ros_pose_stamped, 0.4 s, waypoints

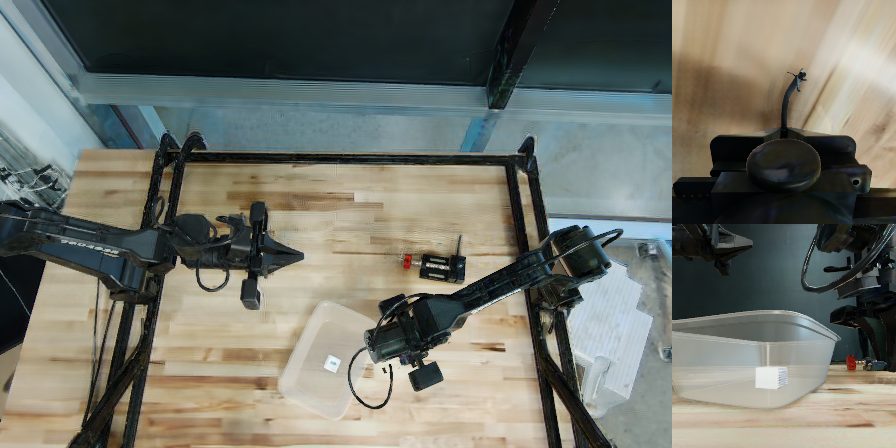R 329 119 27, 9 3 -100, -39 92 0, 8. Camera 465 296 1044, 1 -42 -91, -100 -2 0
pose: {position: {x: 0.3285, y: 0.1189, z: 0.0271}, orientation: {x: -0.196, y: 0.979, z: 0.008, w: 0.049}}
gripper: {position: 0.0075}

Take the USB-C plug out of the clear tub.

pose: {position: {x: 0.3283, y: 0.1187, z: 0.0179}, orientation: {x: -0.197, y: 0.979, z: 0.008, w: 0.046}}
gripper: {position: 0.0000}
